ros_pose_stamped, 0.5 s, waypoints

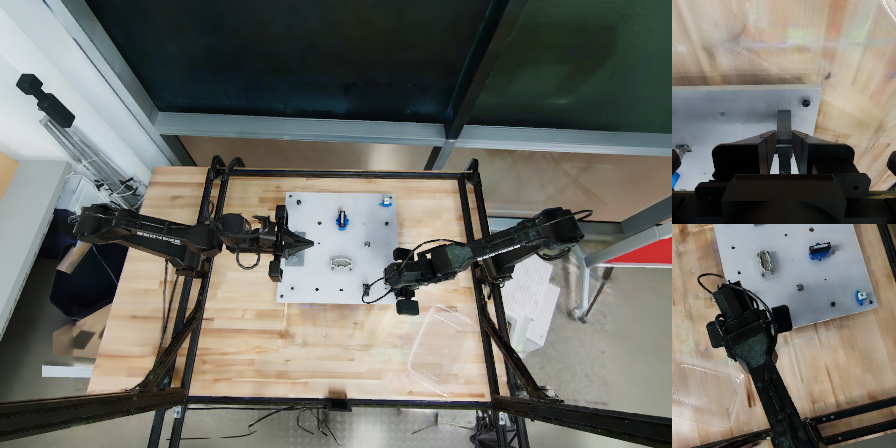R 309 60 69, 38 2 -93, 0 100 2, 16. Camera 477 290 1023, 0 -41 -91, -100 -2 1
pose: {position: {x: 0.3086, y: 0.0596, z: 0.0687}, orientation: {x: 0.002, y: 0.981, z: 0.012, w: 0.192}}
gripper: {position: 0.0158}

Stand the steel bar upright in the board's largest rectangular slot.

pose: {position: {x: 0.3081, y: 0.0607, z: 0.0648}, orientation: {x: 0.000, y: 0.980, z: 0.006, w: 0.198}}
gripper: {position: 0.0000}
